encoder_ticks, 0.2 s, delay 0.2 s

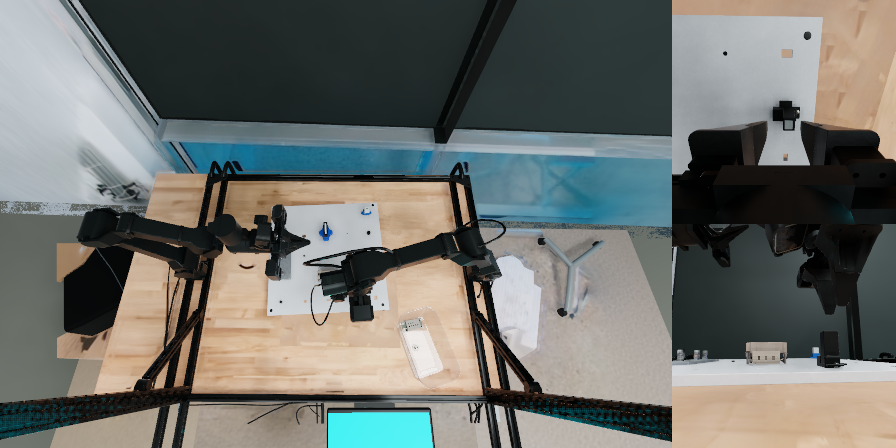R joints 13 122 105 -74 0 8, 398 89 108, 0 -1 -100, -8 100 -1, 31. Camera 463 303 1044, 0 -42 -91, -100 -2 0
2191,3437,3246,1209,2049,2141,31

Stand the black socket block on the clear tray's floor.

2199,3484,3225,1276,2049,2152,32
